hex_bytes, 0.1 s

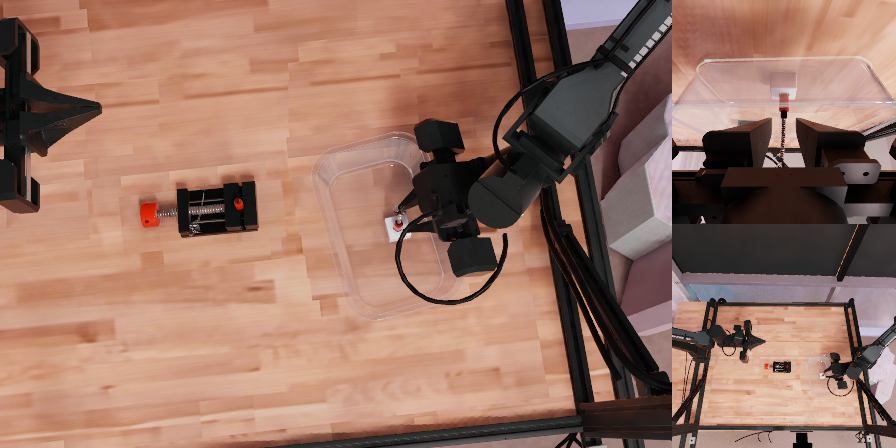R 92 1033 250, -70 70 -17, 23 0 -97, 24. Camera 1095, 0 97 23, 100 0 0

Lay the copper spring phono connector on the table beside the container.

8007F8831800800800B27
